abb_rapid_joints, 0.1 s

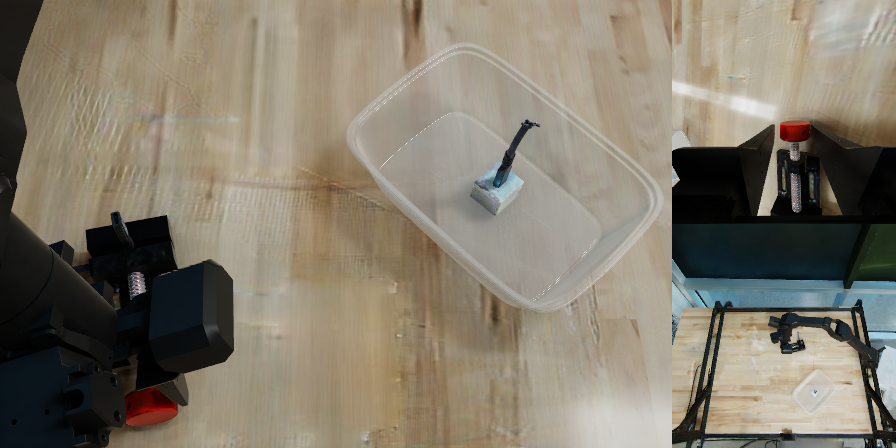R joints -18 141 120 -65 -23 -25, 489 -83 29, 18 36 -92, 17 -93 -33, 42. Camera 637 38 556, -47 1 -88, -1 100 1
MoveAbsJ [-17.6,140.9,120.4,-65.3,-23.4,-24.8], vmax, fine, tool0;
g_MoveTo 41.7;

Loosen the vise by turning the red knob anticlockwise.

MoveAbsJ [-14.2,134.7,110.8,-56.4,-13.8,-22.5], vmax, fine, tool0;
g_MoveTo 41.6;
